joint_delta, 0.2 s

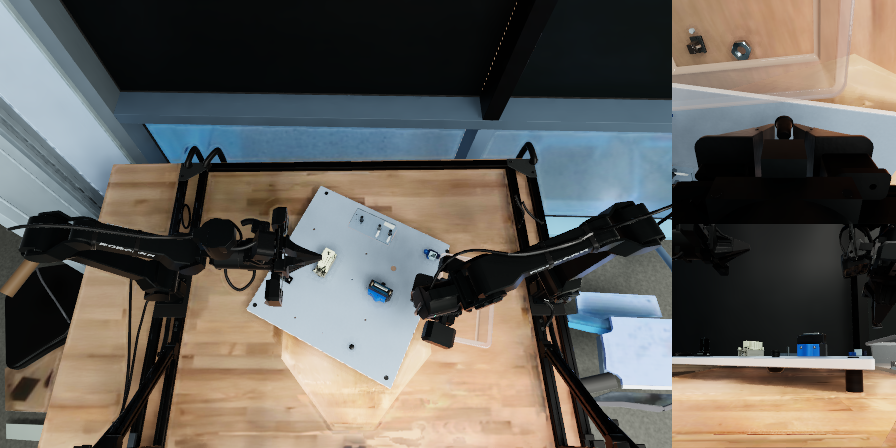R joints 17 86 59 -52 8 33, 287 60 99, 23 -8 -97, 30 95 -1, 15. Camera 480 311 1054, 2 -43 -90, -100 -1 -2

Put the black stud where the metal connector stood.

R481577579497501506485
